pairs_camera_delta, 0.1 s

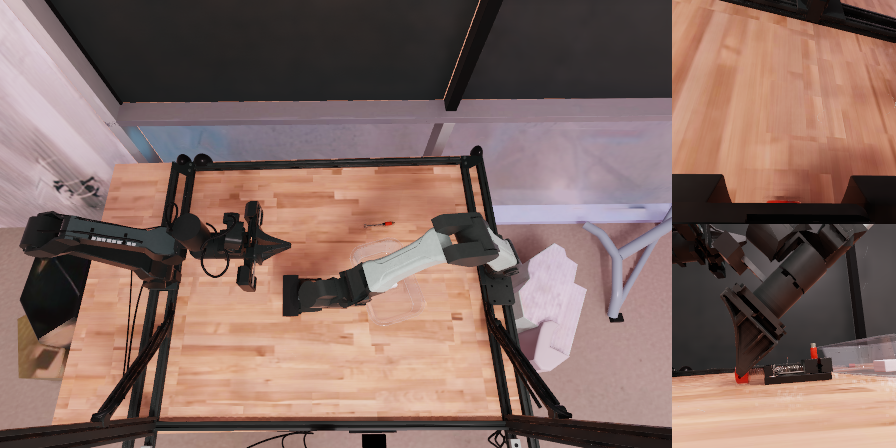R -98 190 1046, -76 14 64, -2 -98 19, 29. Camera 1062, 1 -41 -91

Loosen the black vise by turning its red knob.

position x=+2 y=-1 z=-11 rotation rx=-30.7 ry=+0.2 rz=-1.5 grip=-29
